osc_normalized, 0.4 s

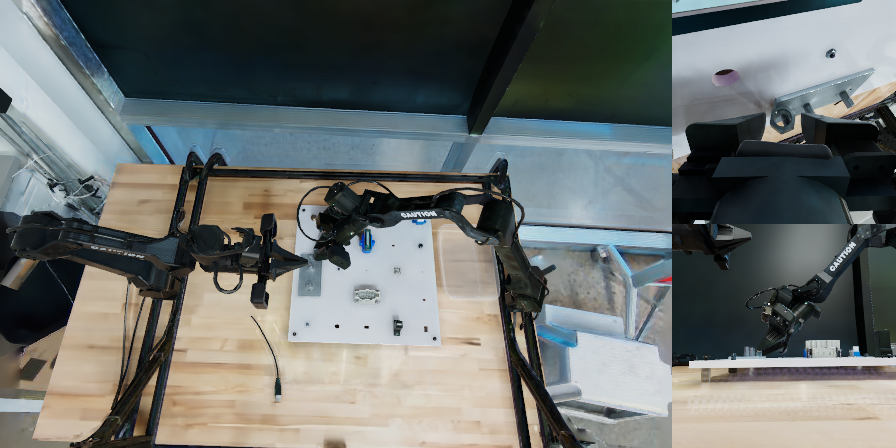R 521 -114 48, 68 35 -65, -10 92 39, 35. Camera 476 244 1018, 0 -42 -91, -100 -2 1

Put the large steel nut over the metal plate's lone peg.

[0.001, 0.005, 0.004, -0.002, -0.002, 0.004, 1.00]
